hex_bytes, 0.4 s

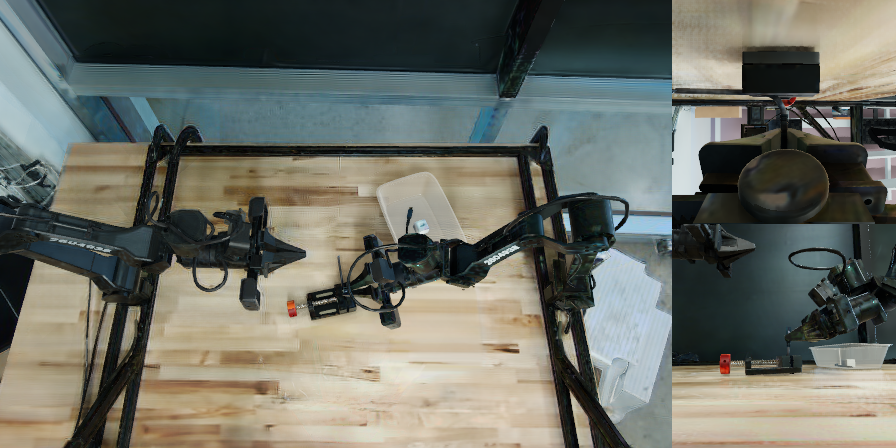R 16 958 287, -91 37 -16, 17 -1 -98, 6. Camera 1029, -1 91 42, 100 1 0

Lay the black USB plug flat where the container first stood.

7557FF7CD800800800FFF
